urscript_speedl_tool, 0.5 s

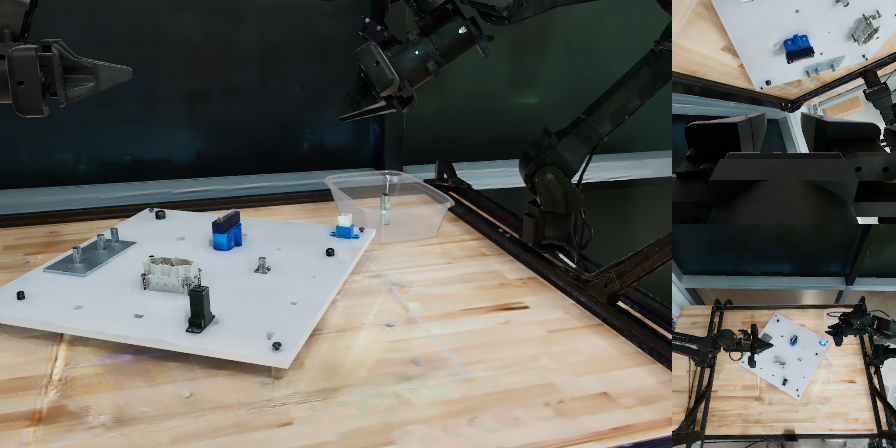R 10 142 851, -81 58 6, -28 -28 -92, 32. Camera 348, 0 33 94, 100 0 0

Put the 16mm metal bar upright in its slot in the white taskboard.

speedl(in_tool([0.026, -0.109, -0.005, 0.29, 0.34, 0.32]), a=5)
rq_move(153)
